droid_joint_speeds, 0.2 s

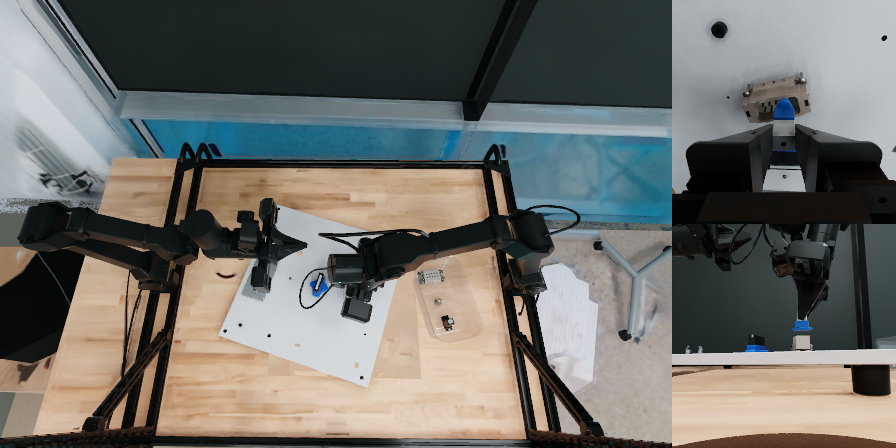R joints 7 112 92 -55 5 20, 426 38 105, 25 -6 -97, 23 97 0, 16. Camera 466 308 1027, 1 -42 -91, -100 -2 0

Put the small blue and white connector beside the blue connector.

[0.36, 0.72, 0.94, -0.25, 0.08, 0.34, 1.00]
